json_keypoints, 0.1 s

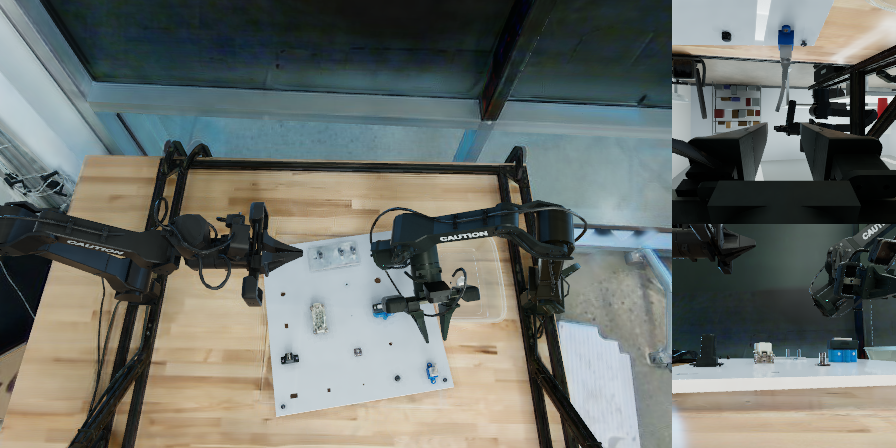R 270 113 146, -16 91 -39, -98 -18 0, 31. Camera 472 307 1043, 0 -44 -90, -100 -3 1
{"arm": {"points": [290.1, 4.1, 193.0, 295.6, 117.4, 146.2, 245.1, 108.1, 146.0]}}

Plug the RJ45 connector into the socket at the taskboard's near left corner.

{"done": true}
